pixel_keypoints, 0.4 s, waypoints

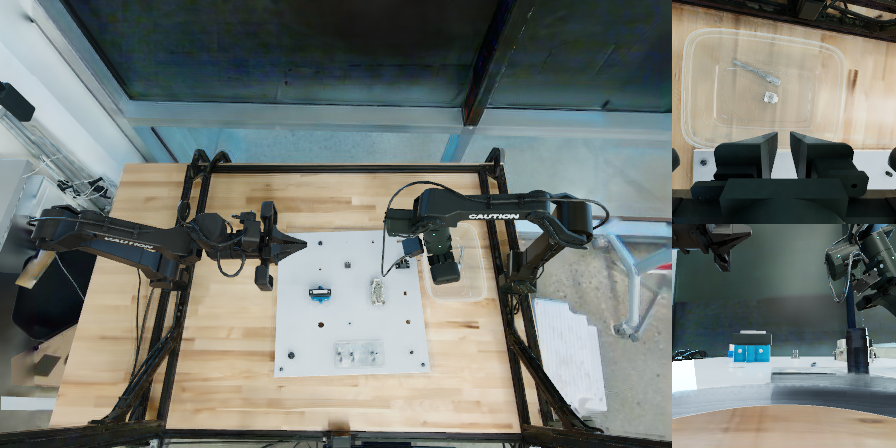R 263 88 960, 27 51 81, 8 83 -55, 13. Camera 1027, -2 -42 -91

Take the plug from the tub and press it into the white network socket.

R591517493584548496594570484
